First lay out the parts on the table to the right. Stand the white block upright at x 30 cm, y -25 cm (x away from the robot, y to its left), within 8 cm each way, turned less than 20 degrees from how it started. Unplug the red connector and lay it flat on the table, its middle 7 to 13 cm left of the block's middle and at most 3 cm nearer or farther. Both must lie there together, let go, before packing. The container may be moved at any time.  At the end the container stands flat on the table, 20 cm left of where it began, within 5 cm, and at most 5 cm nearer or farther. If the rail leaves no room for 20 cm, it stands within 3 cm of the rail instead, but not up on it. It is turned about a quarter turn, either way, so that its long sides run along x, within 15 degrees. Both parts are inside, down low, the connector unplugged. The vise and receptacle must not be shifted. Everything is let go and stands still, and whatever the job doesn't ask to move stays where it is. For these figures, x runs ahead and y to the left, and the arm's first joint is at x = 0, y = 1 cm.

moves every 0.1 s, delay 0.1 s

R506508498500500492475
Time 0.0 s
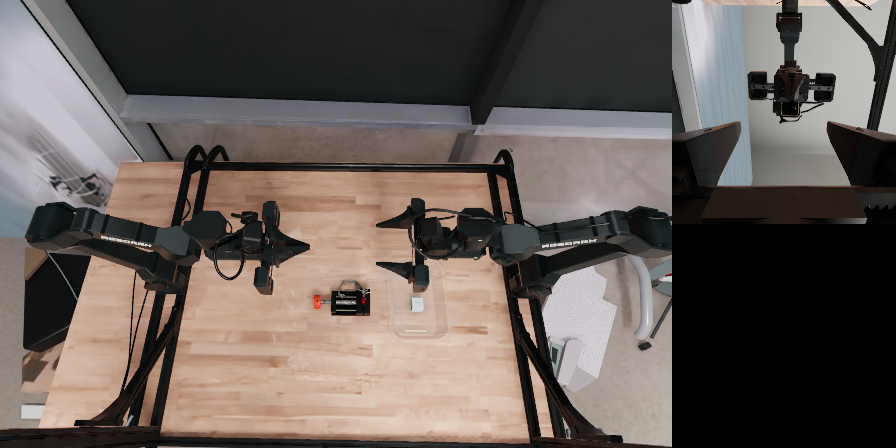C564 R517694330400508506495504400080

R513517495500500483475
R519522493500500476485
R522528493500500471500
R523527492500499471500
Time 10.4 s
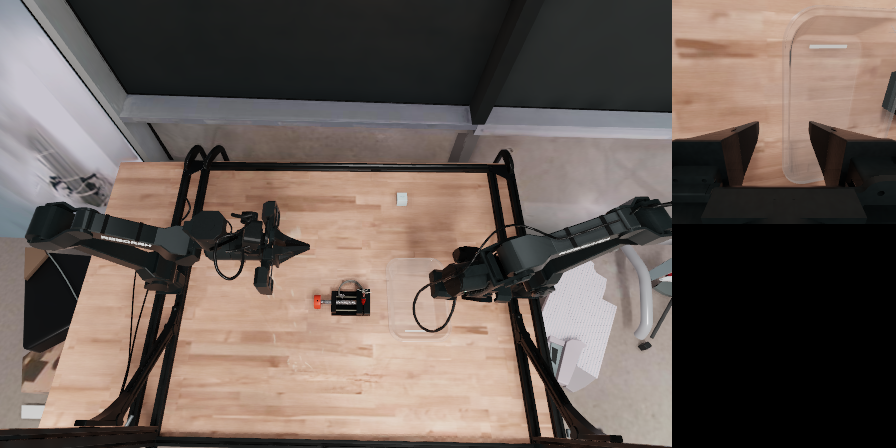C564 R567743315477597499403477496046

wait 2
R497507500501502500500
R495515500501504500500
R494520499500504500500
R494521499
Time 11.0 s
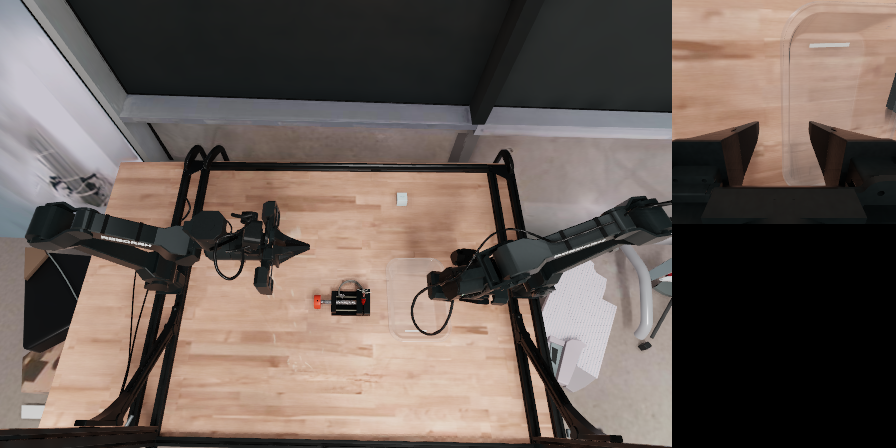C564 R566747315477597500403477499046

R494518500
R496516500
R497509500500500500460
R499503500500500500460
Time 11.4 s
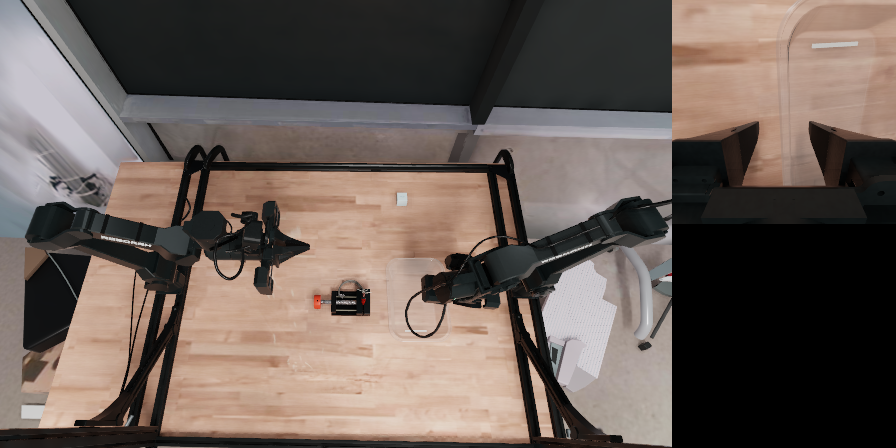C564 R564754315477597501403477500040

R500500500500500500467
R500500499500500500486
R500500500500500500493
R501500500500500500493
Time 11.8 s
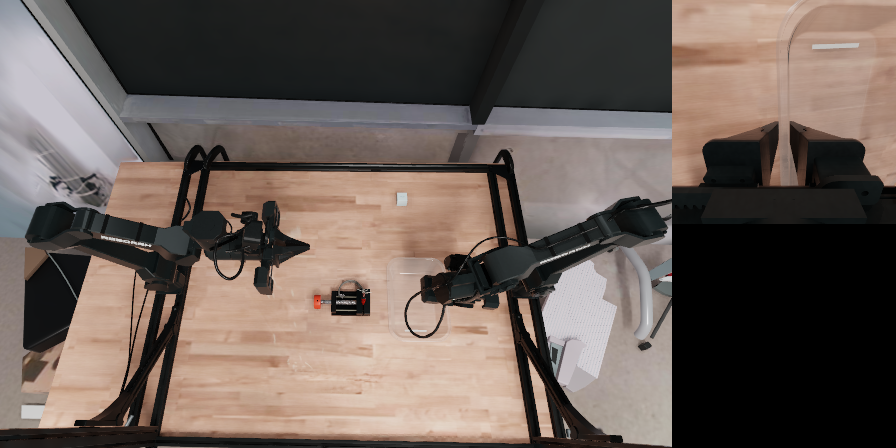C564 R564754315477597501403477500008

R500500500500500500493
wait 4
R500493498500496500493
R500486496500493500493
R498486490500484501493
R498492486500476500493
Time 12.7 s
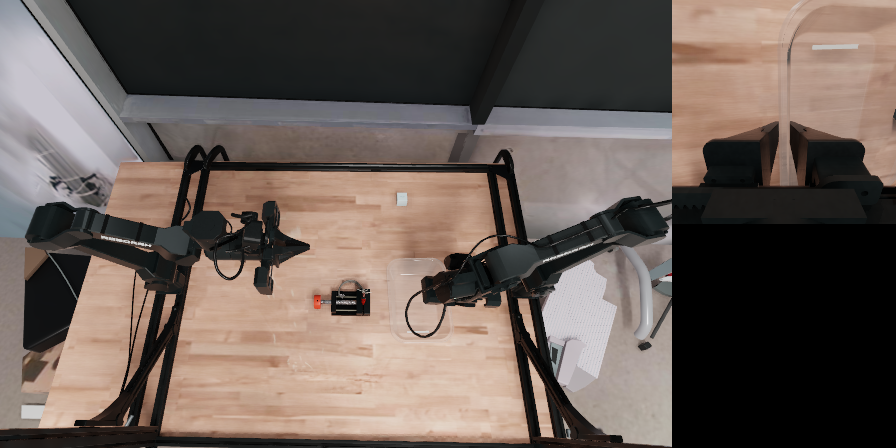C564 R564751314478597499403478494008

R495494484500472501493
R494496484500472501493
R493498483501473501493
R492499482500473501493
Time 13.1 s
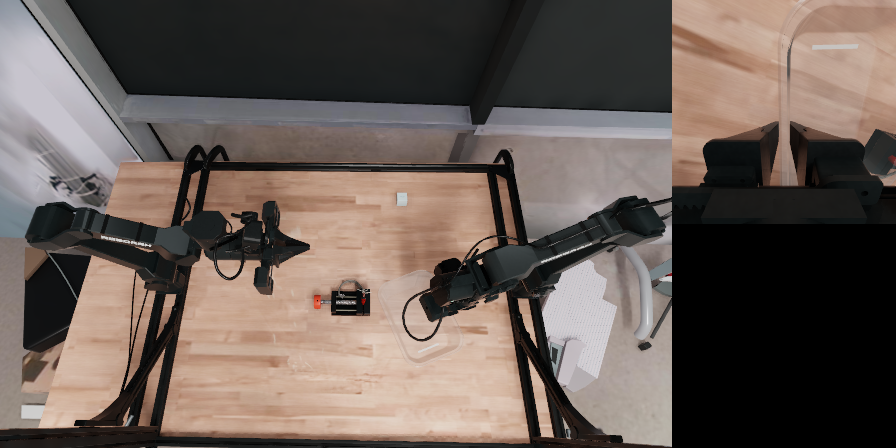C564 R562749308479597491412477459008

R490499481500473501493
R489499481500472501493
R488498479500472501493
R488499479501473501493
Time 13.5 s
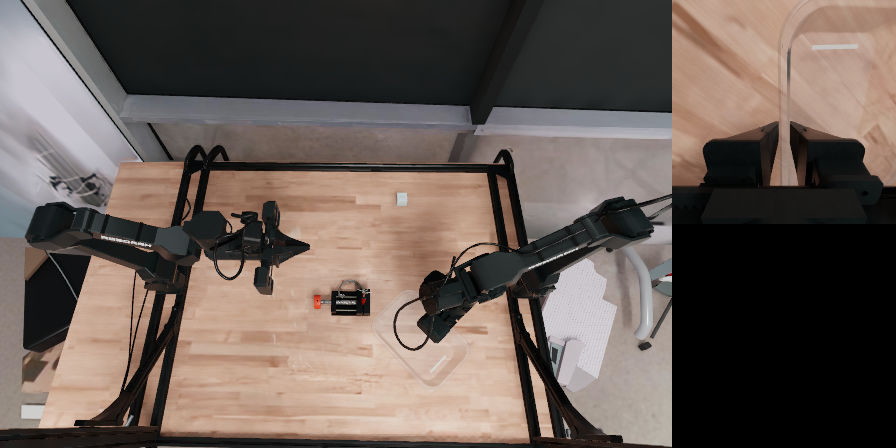C564 R558749301484597483434477429008

R487499478501473501493
R486499477500473500493
R485500475500473500493
R485502473500473501493
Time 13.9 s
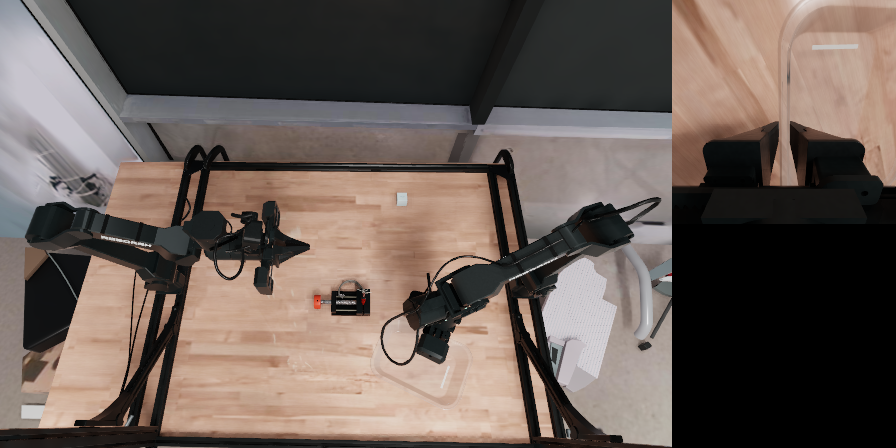C564 R553749292492597479465477409008

R486504473500473501493
R486506475500475500493
R491509484500485500493
R496512493500495501493
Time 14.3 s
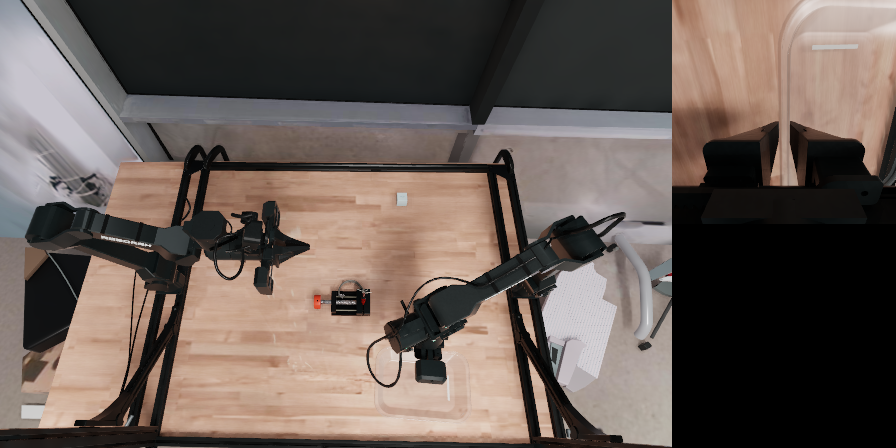C564 R547752283500597477498477403008

R499509499
R499503499
R500501500500500500528
R500500500500500499528
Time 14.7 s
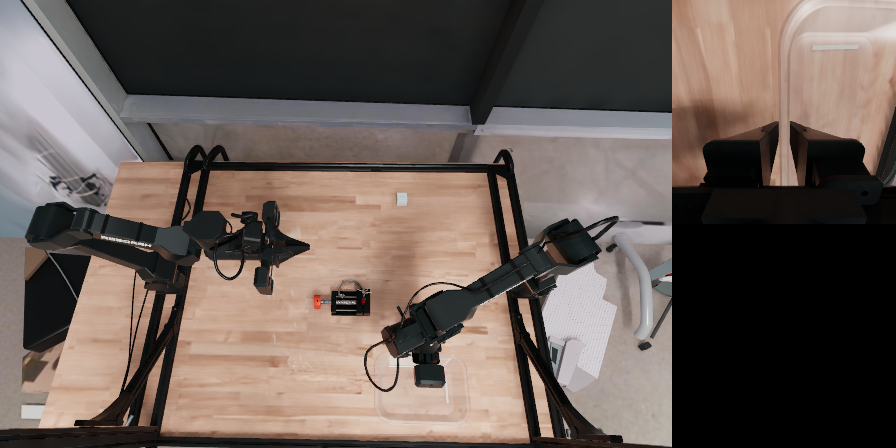C564 R547754281499597476500476403010

R500500500500500499522
R500500500500500500505
hold
hold
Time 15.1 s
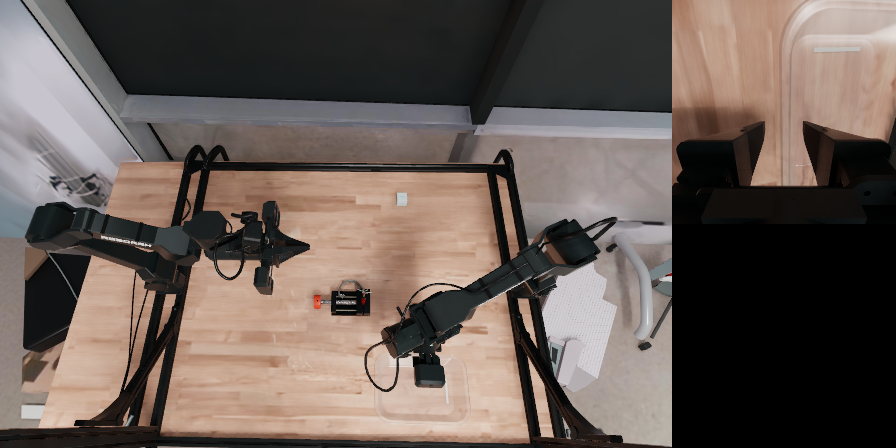C564 R547755282500597477500477403034

hold
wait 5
R500488503
R500476506
R496471511501502503500
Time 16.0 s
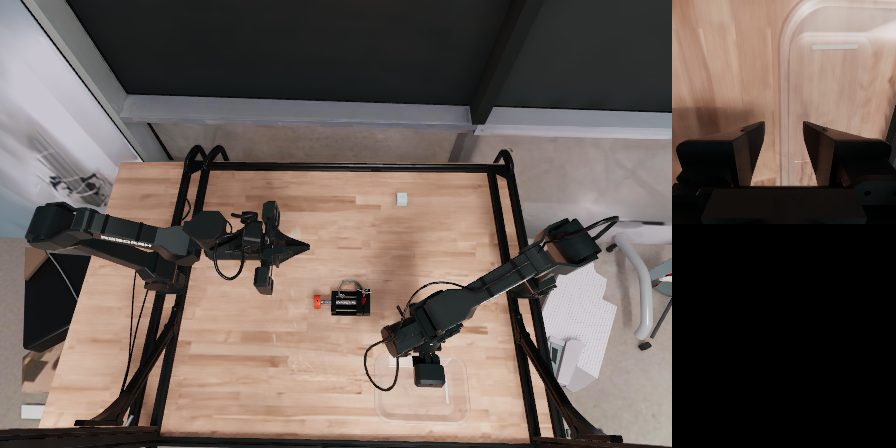C564 R547752282500597477500477403035

R494472514502503505500
R487482518506508514500
R482492521511513520500
R478499523513515524500
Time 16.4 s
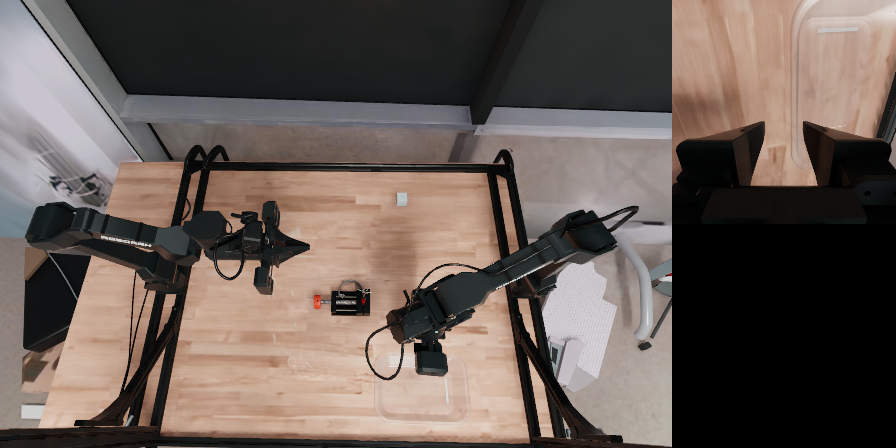C564 R543742288487598483496482402035

R476499525512515525500
R477499524512515525500
R477499524512516524500
R478498524512516524500
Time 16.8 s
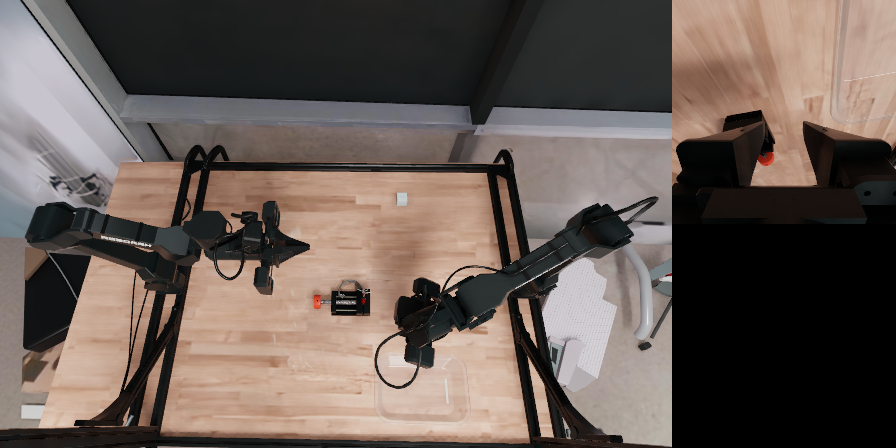C564 R534742298453588507479497402035

R478498525512515524500
R477500523512515525500
R477502522512515525500
R479505518511514522500
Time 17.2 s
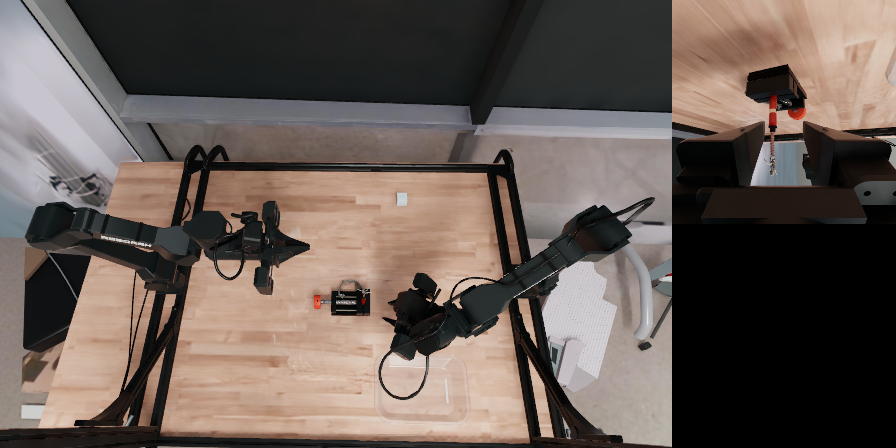C564 R524741308430564533460504409035

R481505515510512520500
R490504508506507511500
R497502503502502503500
hold
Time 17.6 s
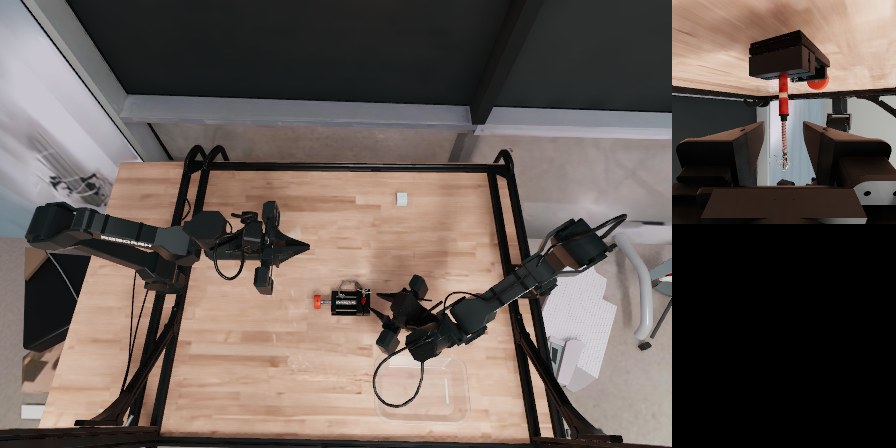C564 R518742313424542549447504415035

hold
hold
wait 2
R495503503
R489506507
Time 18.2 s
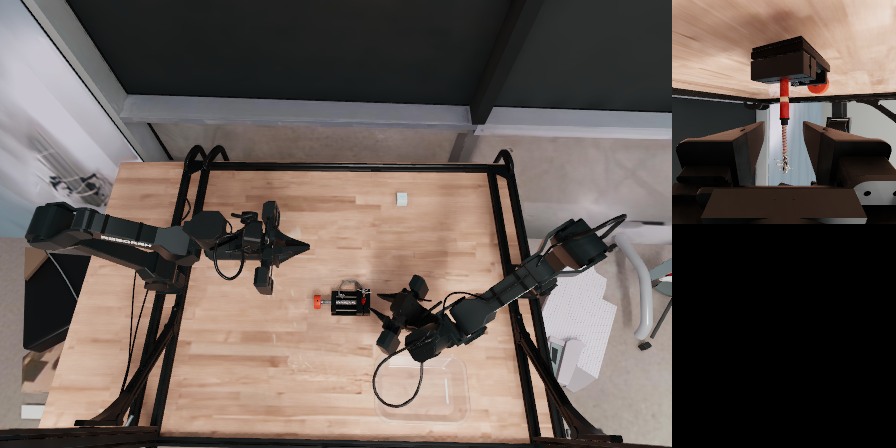C564 R518743313424543549447504415035

R486506507
R487506507
R489505506
R490505505
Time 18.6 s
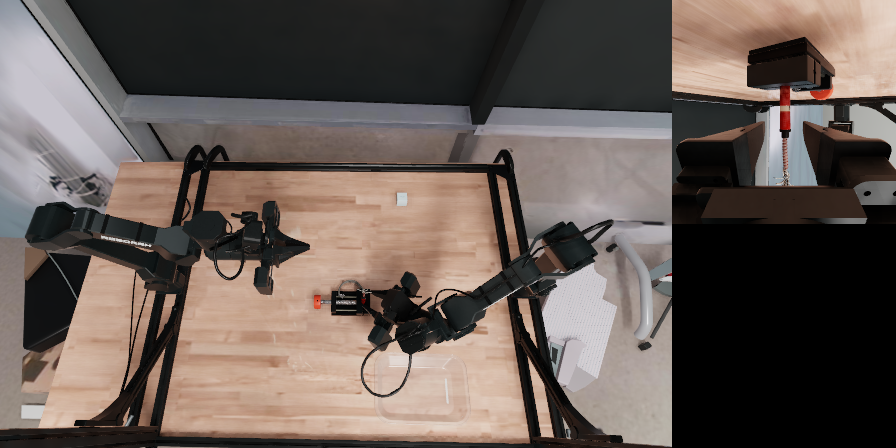C564 R514745316424543549447504415035

R494503502500500501466
R498501500500500501466
R500500500500500500478
R500500500500500500491
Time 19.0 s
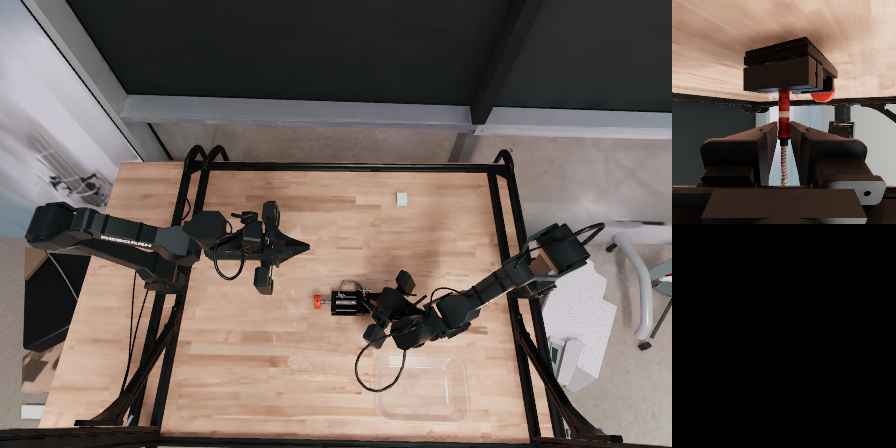C564 R512746317424543549447504415010

R500500500500500500491
R500500501500500500491
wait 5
R502500503
R504500507
R503475505
R502450504
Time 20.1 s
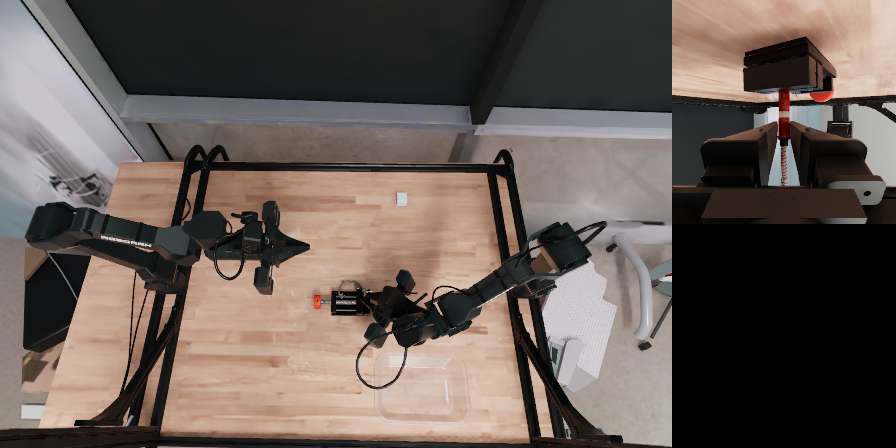C564 R512745318423544547449502414011

R501460503
R501488501
hold
hold
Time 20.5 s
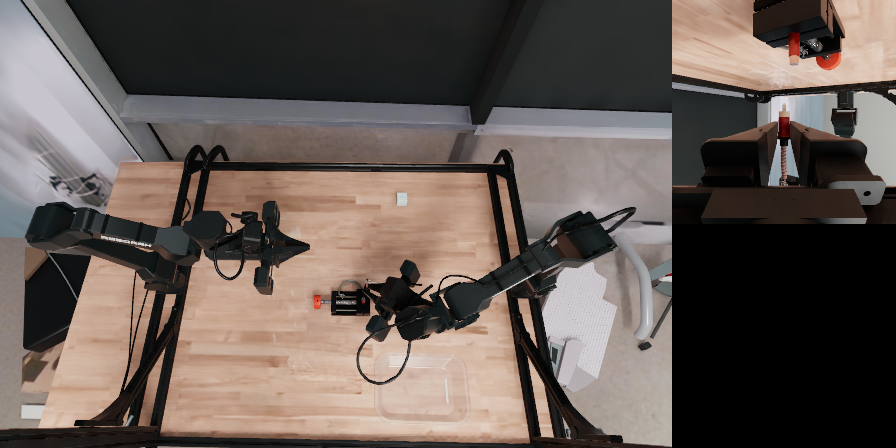C564 R512734319424543549447504415010

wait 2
R506500509498498493491
R513501518496496485491
R519501528494493478491
R523504532494491474491
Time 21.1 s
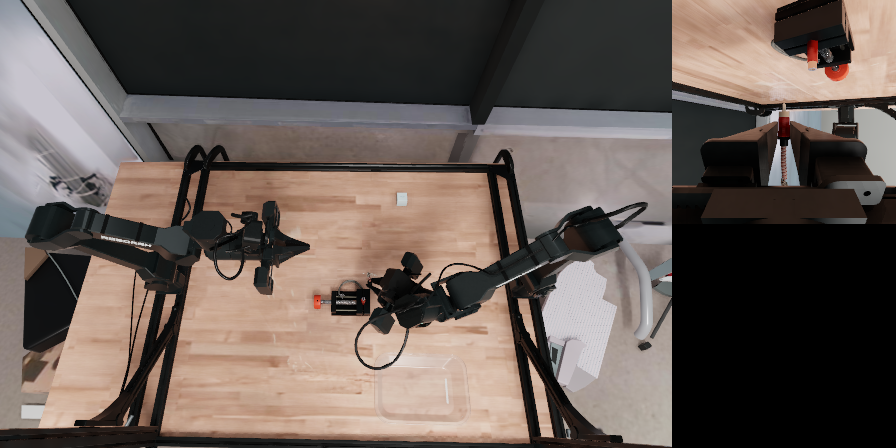C564 R516735324430555544451507413010

R523505534493491473491
R524508534493492472491
R524510533492492472491
R524512532492491472491
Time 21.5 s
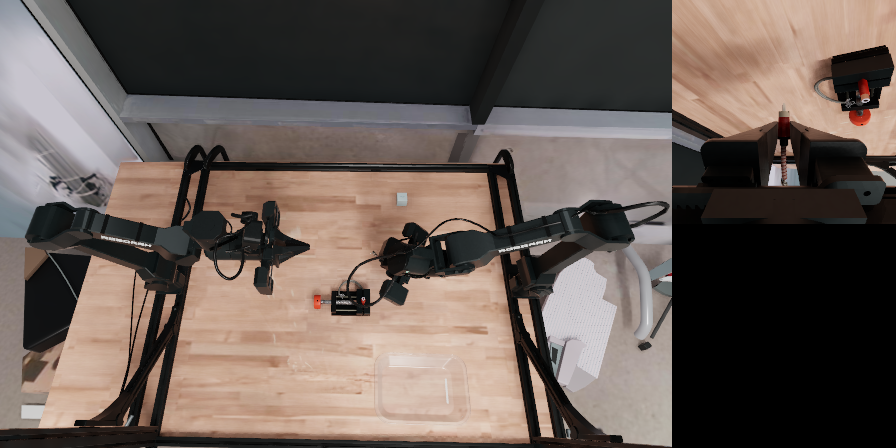C564 R526738337452583529465512407010

R524514533493491473491
R524515533493491472491
R524515533493491472491
R523514532492491473491
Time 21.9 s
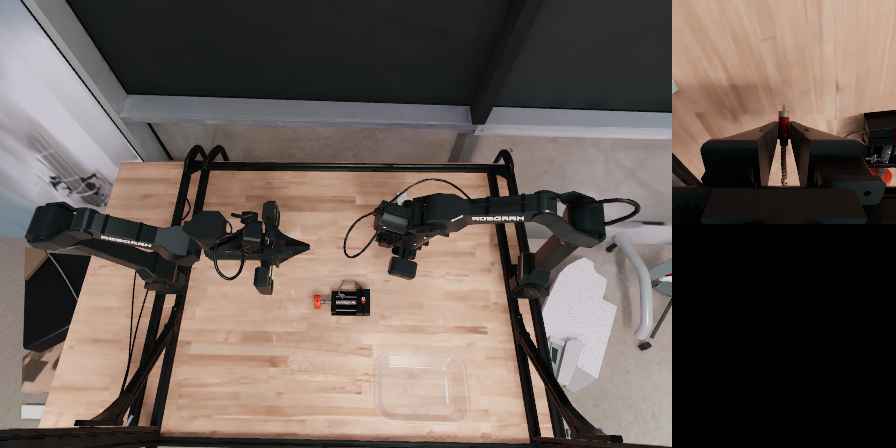C564 R537743349485598514481511402010

R524514533493491473491
R523513533493491473491
R520519528494493477491
R516525523495494481491
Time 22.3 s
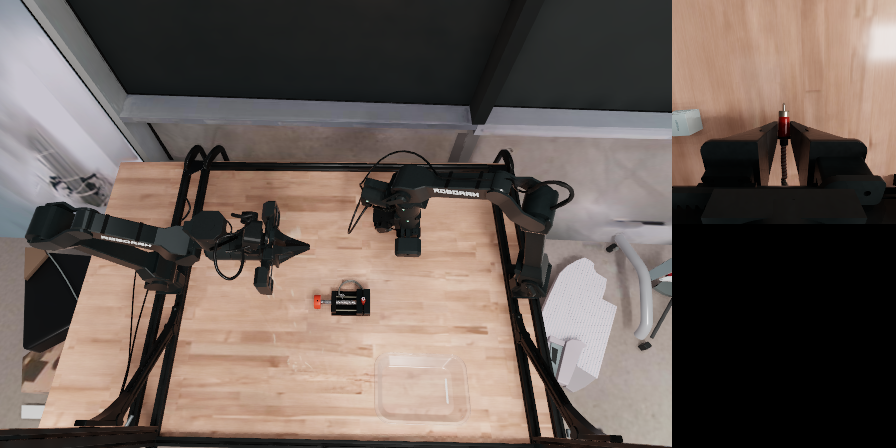C564 R547749362521598502496503400010

R508529512498497490491
R503529504499499496491
R502522499
R499515500
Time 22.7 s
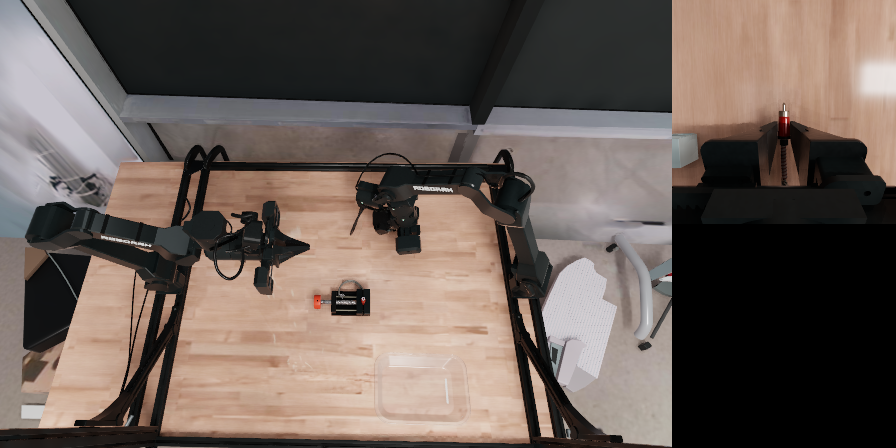C564 R550760366533594500500500400010

R500507500
R500503501
R500500501500500501519
R500500500500500500519
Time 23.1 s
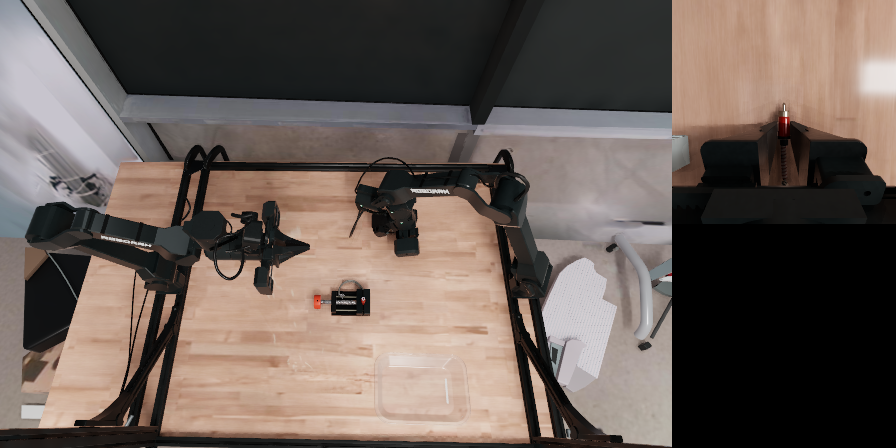C564 R550763366533594500500500400011

R499499500500500500515
hold
hold
hold
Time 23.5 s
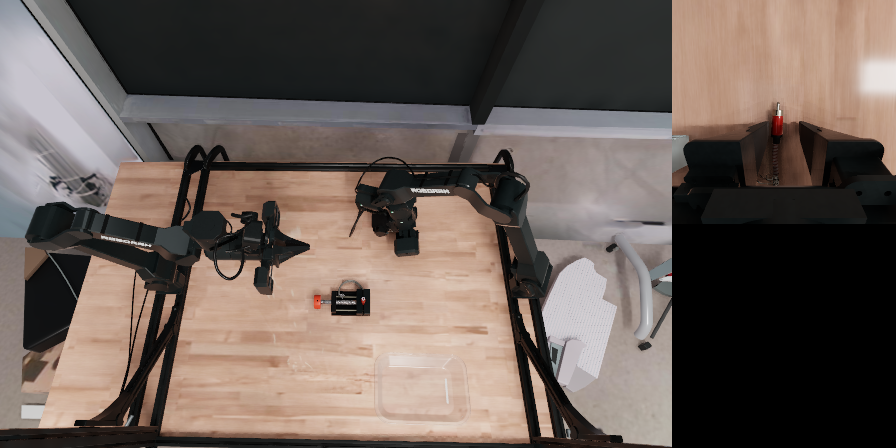C564 R550763366533594500500500400027

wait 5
R500488500
R500475500
R496474521501500508528
R493480541501500515528
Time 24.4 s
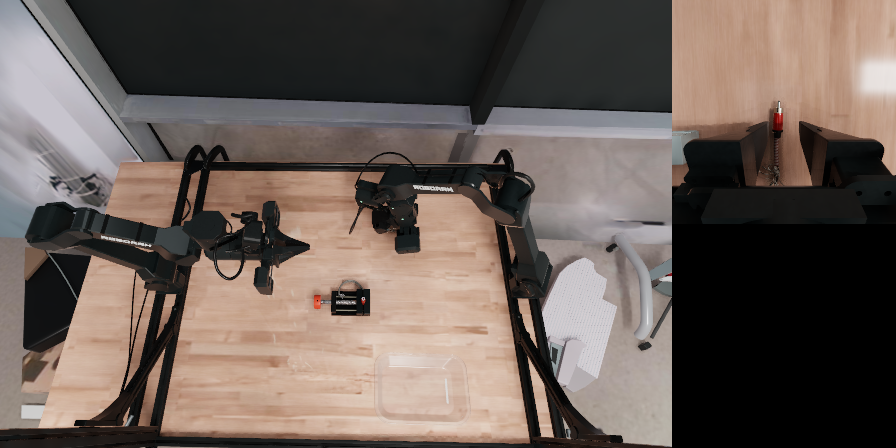C564 R550757367532595500500500400033

R491491555501500519517
R490499556501499520500
R491503543501499516500
R494503531500500511500
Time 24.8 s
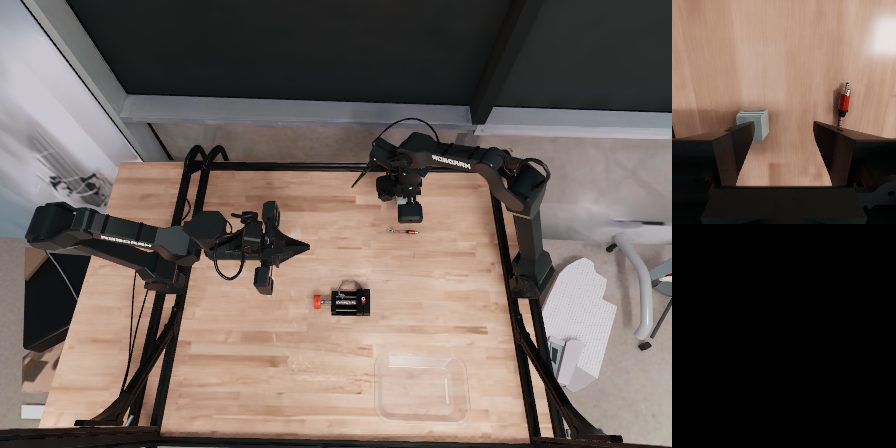C564 R547754387507600502500502400054

R496502513500500505500
R499501504
hold
hold
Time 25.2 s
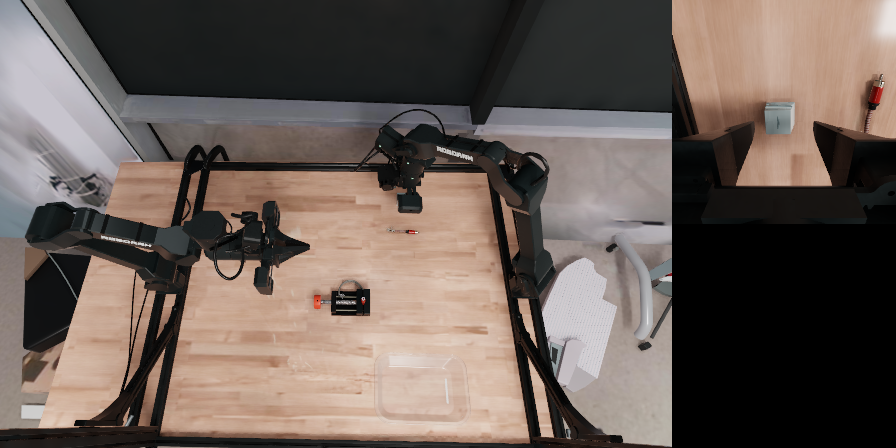C564 R546755392500600501500501400054

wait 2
R499505501
R496509503
R497512503
R498512501
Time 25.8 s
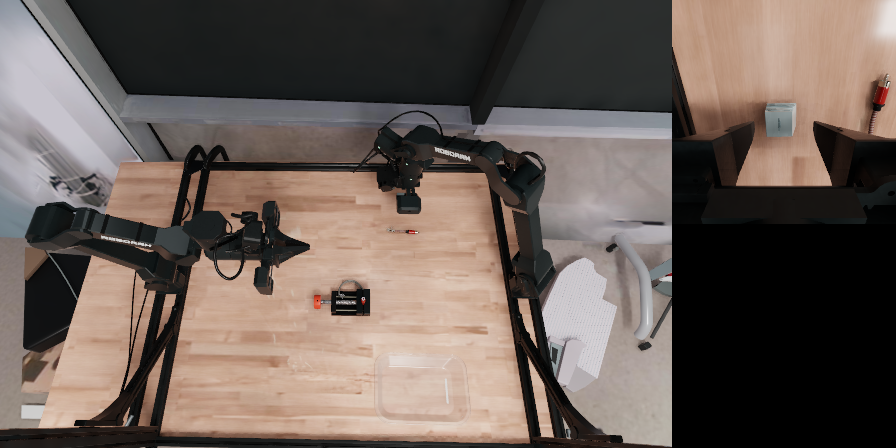C564 R545757393501600501500501400054

R499512500
R500512500
R500506500500499500464
R500503499500499500464
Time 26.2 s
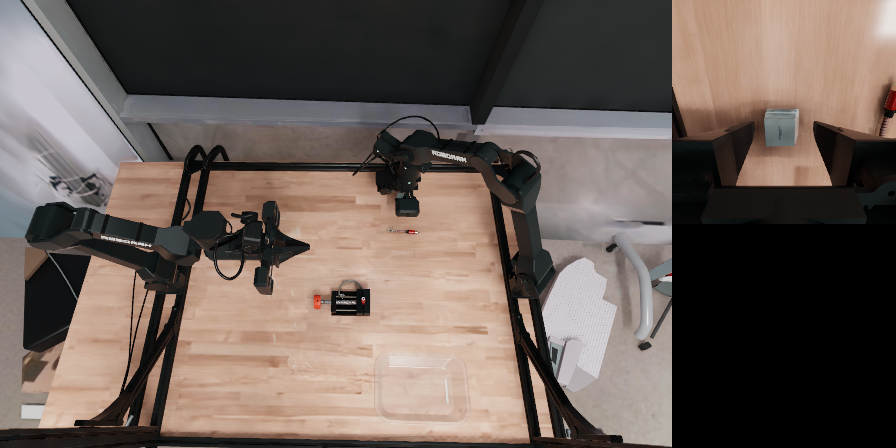C564 R545761393501600501500501400049

R499500500500499500476
R500500500500500500490
R499500500500500500490
R500500499500500500490
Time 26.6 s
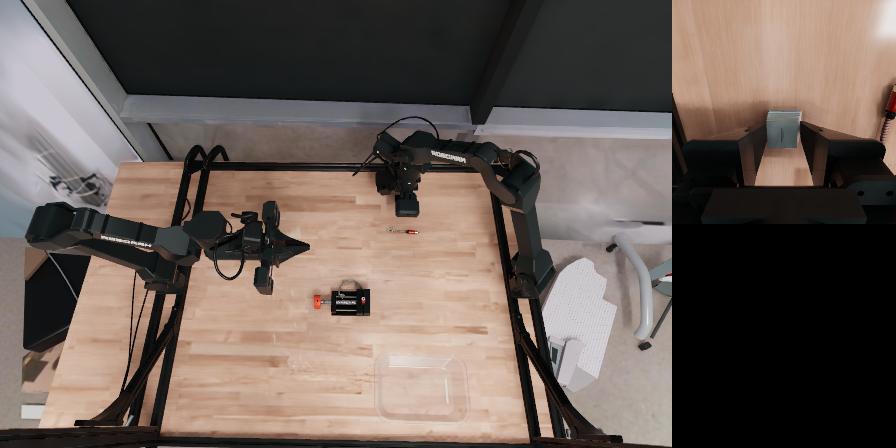C564 R545762393501600501500501400029

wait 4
R500488500
R500477501
R500460493
R502452483
R504465461
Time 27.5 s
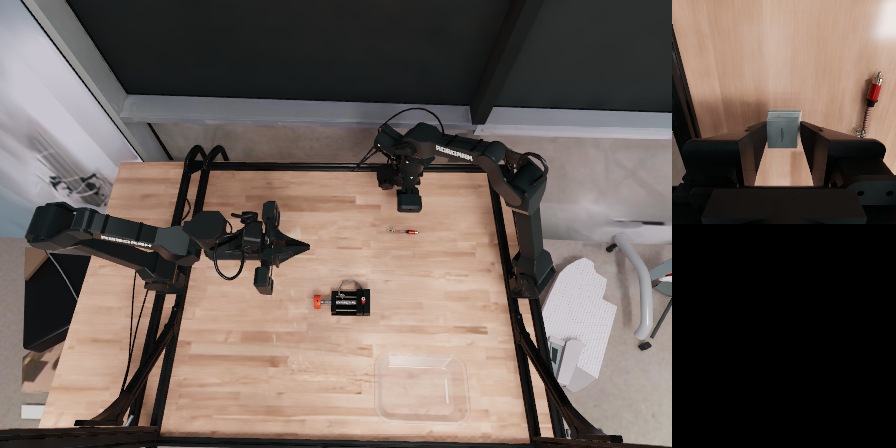C564 R545751391501600501500501400029

R507483444
R508495434499500500490
R508496434
R508497435
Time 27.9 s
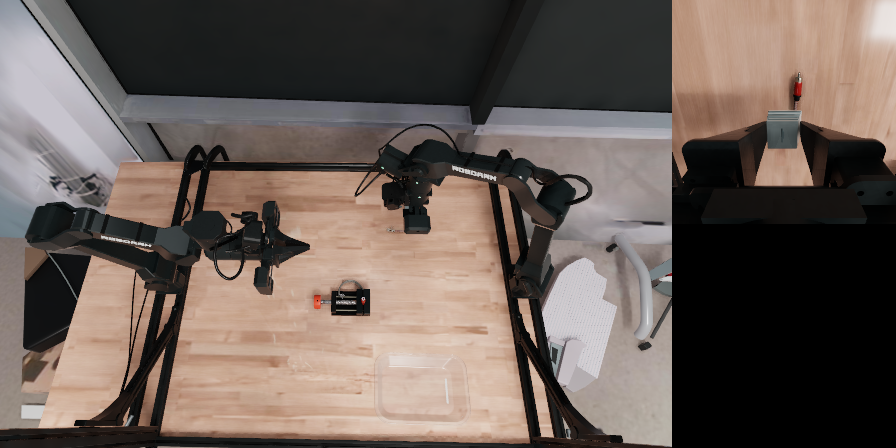C564 R547743369501600501501501400029

R508497434
R509497434499500499490
R508497434
R509497434
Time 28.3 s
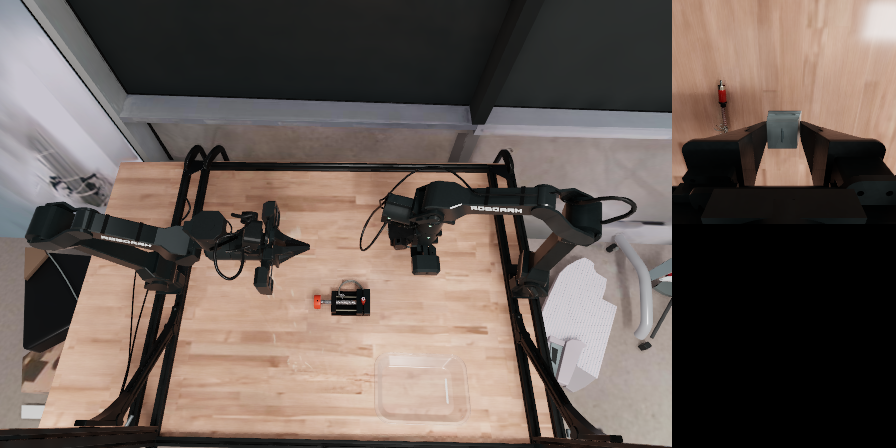C564 R549742343501600502501502400029

R509497433
R509497434
R509497435499501500490
R508497434
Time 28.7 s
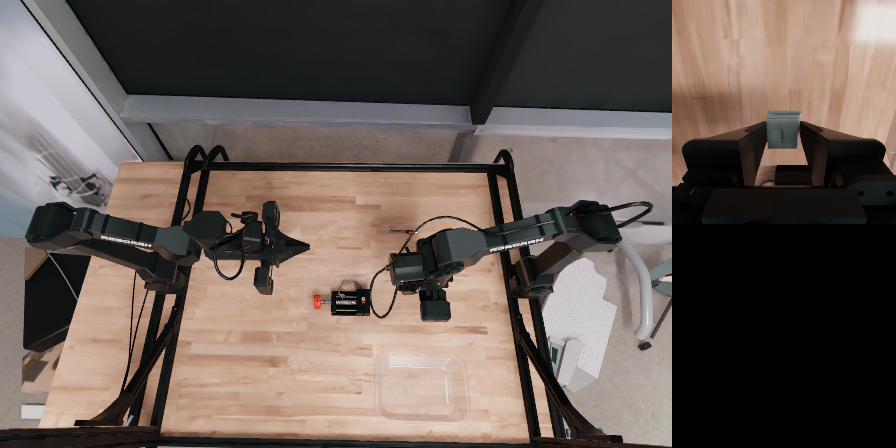C564 R552740316501600502501502400029

R508497434
R508497434
R509497434499500499490
R508497434
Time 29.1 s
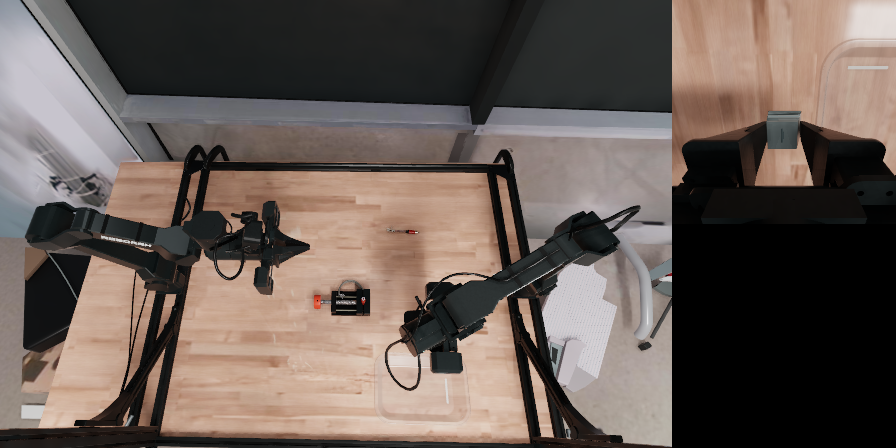C564 R554739290501600502501502400029

R508497434
R507506443
R506517453
R503531474
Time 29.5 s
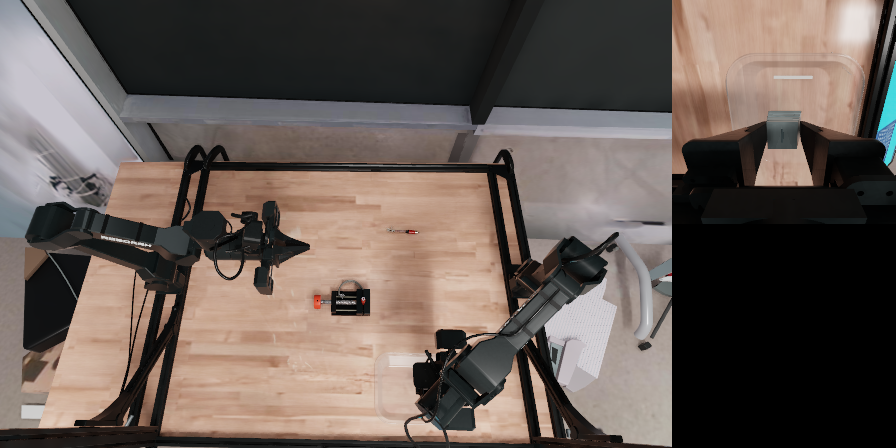C564 R557741266501600502500502400029

R501539489
R500540500
R500535500
R500524500
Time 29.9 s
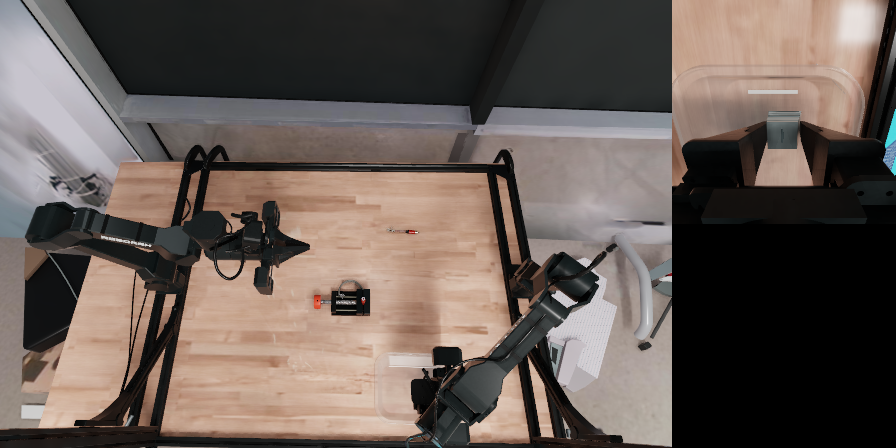C564 R557755261501600502500502400029

R500517500
R500508500
R500502500
R500500500499500500516
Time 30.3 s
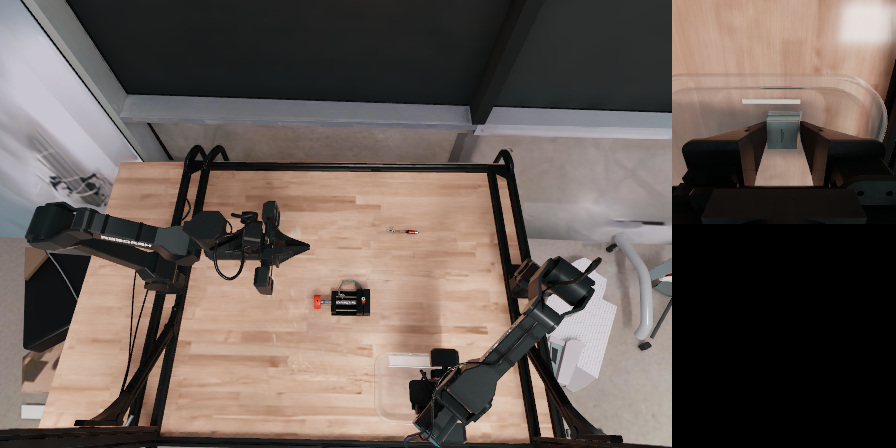C564 R557761261501600502500502400029

R499500500499500500516
R500501500500500500513
hold
hold
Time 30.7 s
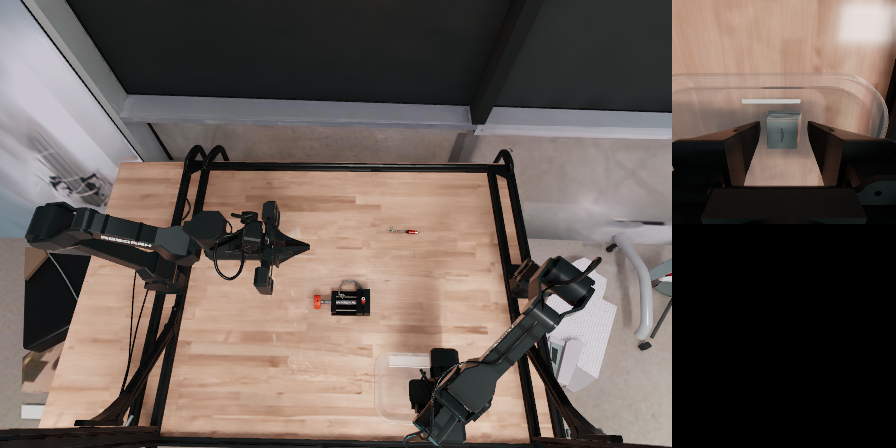C564 R557761261501600502500502400044

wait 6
R500488500
R500476500
R498457504
R499446511
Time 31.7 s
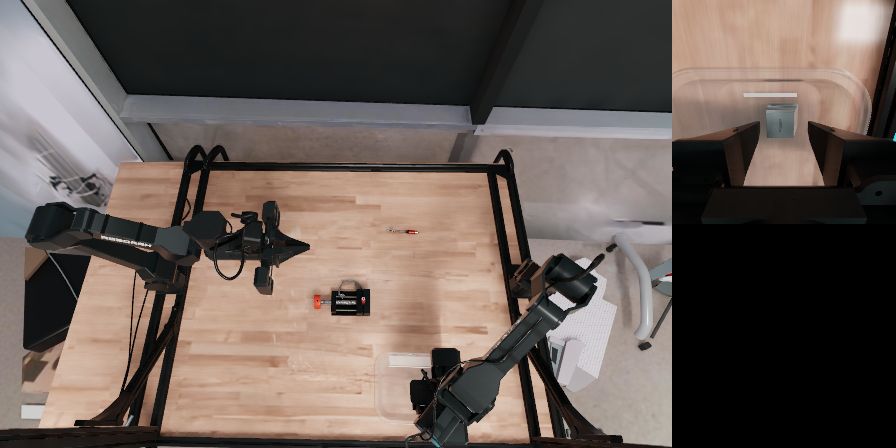C564 R557755261501600501500501400044

R496461535
R494482556
R492498567501501500500
R493501568
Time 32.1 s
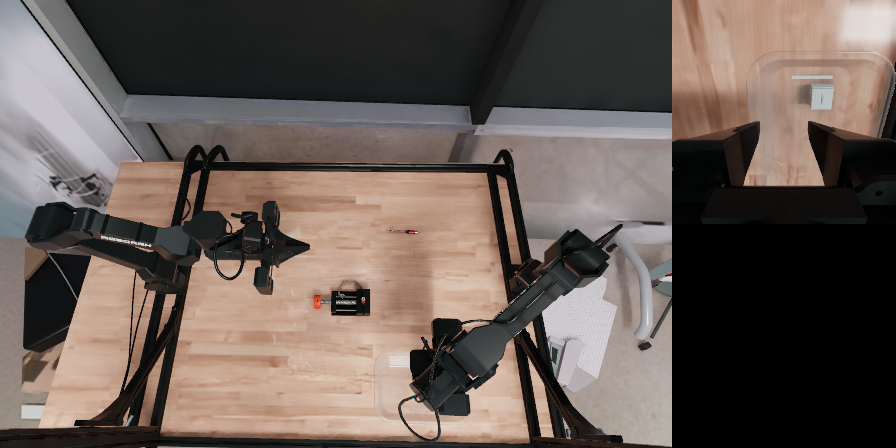C564 R556742277501600502499502400044

R494504568
R493504568500500501500
R493504568
R493504568501501501500
